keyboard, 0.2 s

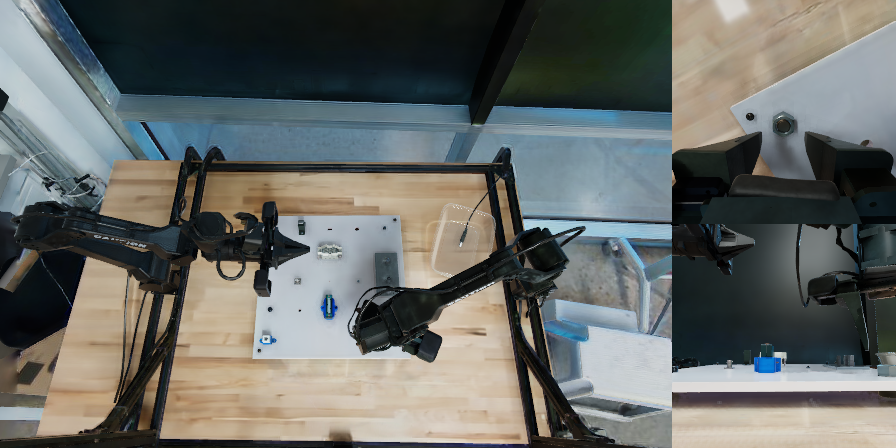R 131 979 165, -1 100 0, -89 -1 46, 41. Camera 1050, 0 91 42, 100 0 0

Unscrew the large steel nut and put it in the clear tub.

> f9 x1
